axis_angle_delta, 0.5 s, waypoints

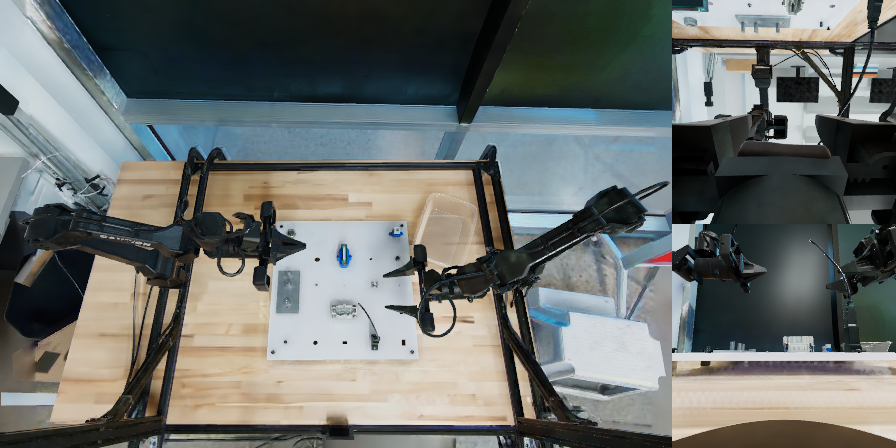R 350 75 205, 97 0 -23, 0 100 -1, 65. Camera 464 279 1022, 0 -41 -91, -100 1 -1

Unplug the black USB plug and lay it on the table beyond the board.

position: -0.6 4.3 -5.3; rotation: -0.02 1.00 0.00 4.1; gripper: 5.5
